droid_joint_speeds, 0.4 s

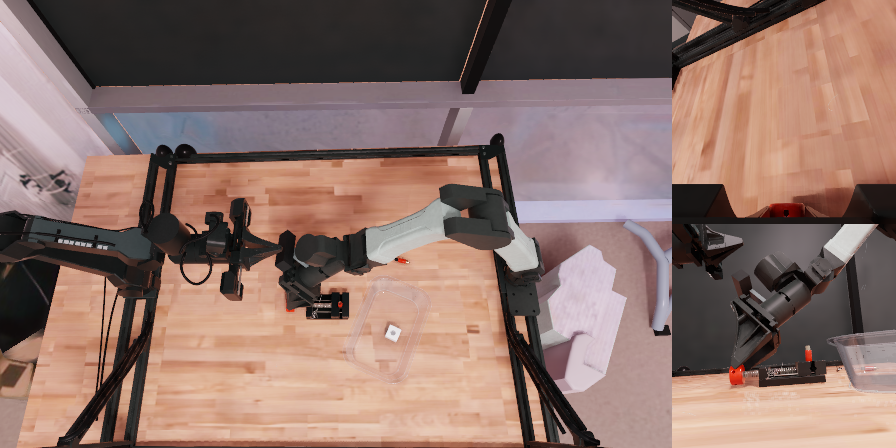R joints 1 124 76 10 -14 20, 537 63 32, 76 25 -60, -2 -91 -41, 29. Camera 427 323 1072, 1 -40 -92, -100 1 -1

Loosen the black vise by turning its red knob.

[-0.19, 0.22, -0.10, 0.53, -0.42, 0.55, 1.00]
